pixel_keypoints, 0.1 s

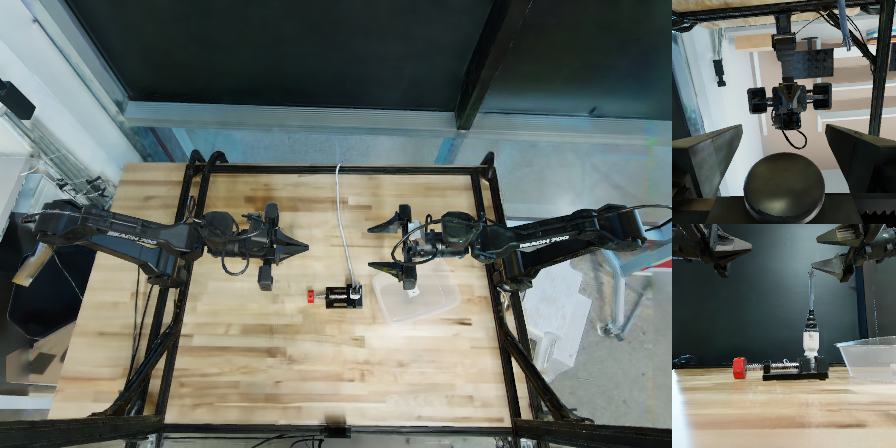R 83 52 843, -99 4 11, -2 86 -50, 80. Camera 1034, 0 -43 -90

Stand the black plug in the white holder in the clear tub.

R590530478535511499536567505
